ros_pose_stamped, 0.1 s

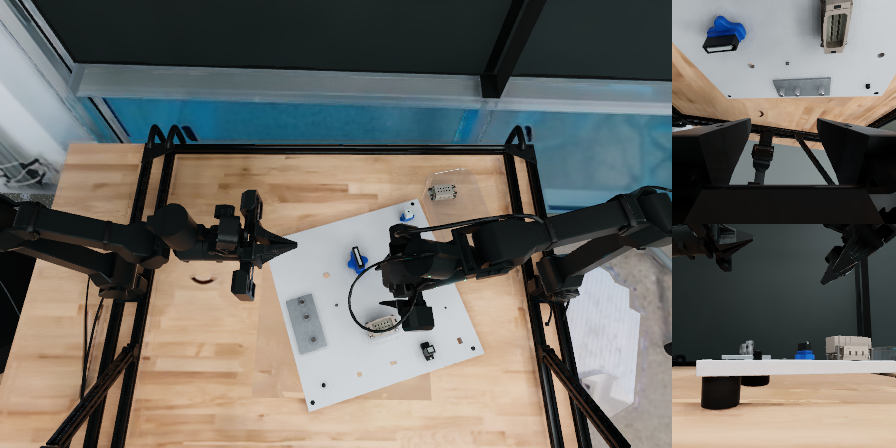R 375 48 187, 64 -2 -77, -11 99 -11, 60. Camera 460 311 1030, 1 -42 -91, -100 -1 0
pose: {position: {x: 0.3751, y: 0.0479, z: 0.1871}, orientation: {x: -0.069, y: 0.938, z: -0.035, w: 0.338}}
gripper: {position: 0.0601}

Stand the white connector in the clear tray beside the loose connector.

pose: {position: {x: 0.3726, y: 0.0571, z: 0.1663}, orientation: {x: -0.092, y: 0.962, z: -0.032, w: 0.254}}
gripper: {position: 0.0565}
